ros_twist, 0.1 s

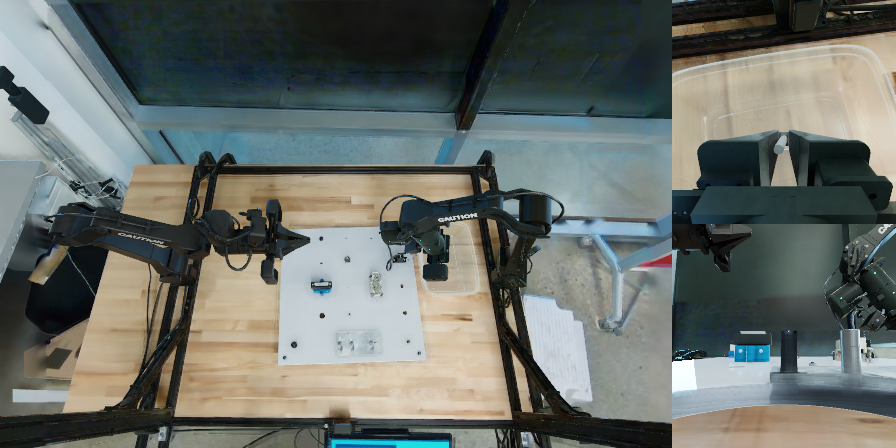R 170 -46 63, -54 9 -84, 15 99 1, 8. Camera 464 313 1027, 1 -43 -90, -100 -2 -1

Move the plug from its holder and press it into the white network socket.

twist: {linear: {x: 0.000, y: 0.000, z: 0.052}, angular: {x: 0.00, y: -0.03, z: 0.01}}
gripper: {position: 0.000}
